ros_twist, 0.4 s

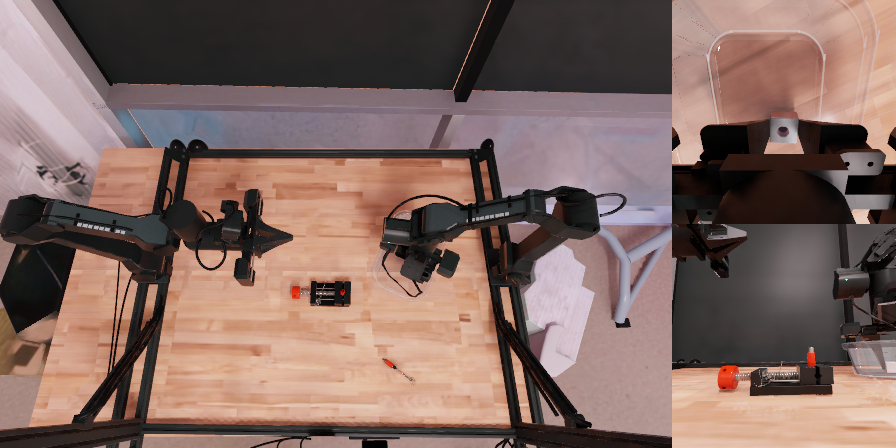R 238 -33 28, -1 0 -100, -90 43 1, 29. Camera 468 303 1025, -3 -40 -92, -100 0 3

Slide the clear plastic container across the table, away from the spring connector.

twist: {linear: {x: -0.001, y: -0.127, z: -0.001}, angular: {x: 0.00, y: 0.00, z: 0.00}}
gripper: {position: 0.010}
